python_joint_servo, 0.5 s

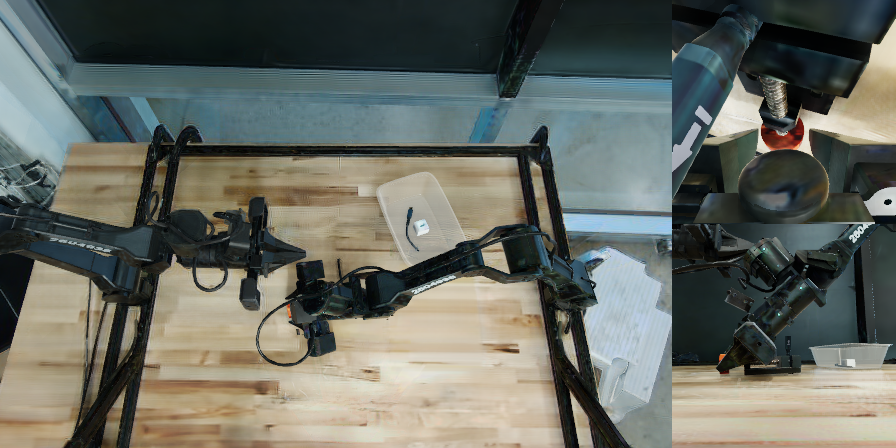R joints 7 130 82 5 11 -16, 572 38 26, 74 -9 -67, -17 93 -31, 44. Camera 467 297 1029, 1 -42 -91, -100 -2 -1
arm.servo_j([0.123, 2.262, 1.438, 0.080, 0.185, -0.277])
arm.gripper.move(0.044)

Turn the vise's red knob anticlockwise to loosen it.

arm.servo_j([0.148, 2.271, 1.420, 0.129, 0.275, -0.351])
arm.gripper.move(0.026)
